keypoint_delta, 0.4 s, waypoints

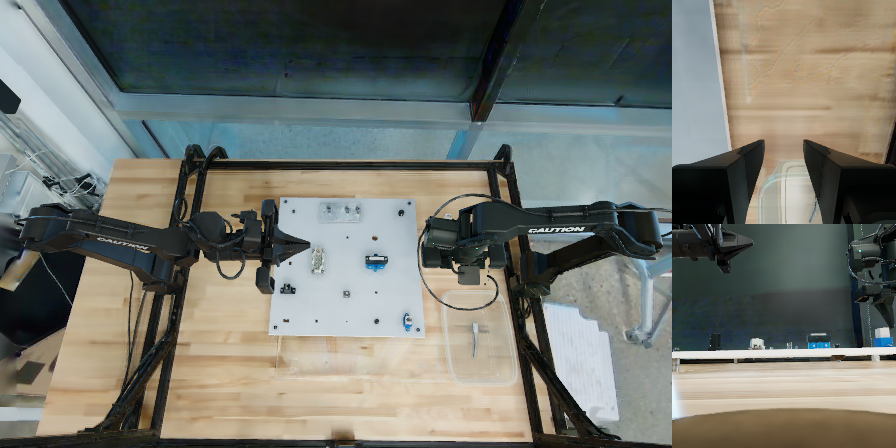R 286 938 330, 0 100 0, 100 0 -1, 34. Camera 1031, 0 91 43, 100 0 0

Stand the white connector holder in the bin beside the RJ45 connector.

R520534661497500502506500502
